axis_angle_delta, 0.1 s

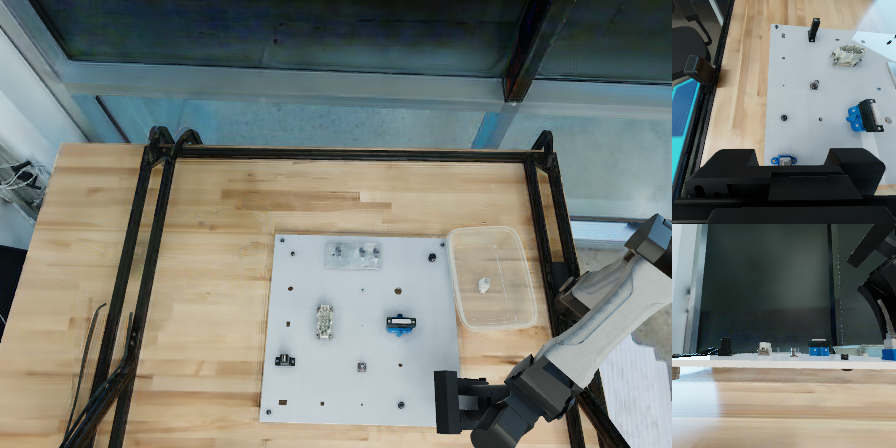R 269 201 59, 57 -6 -82, 0 -100 7, 31. Camera 484 285 1009, 0 -42 -91, -100 -2 1

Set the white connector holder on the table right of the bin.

position: 0.1 -0.1 1.0; rotation: 0.24 -0.92 -0.32 1.5; gripper: 3.2
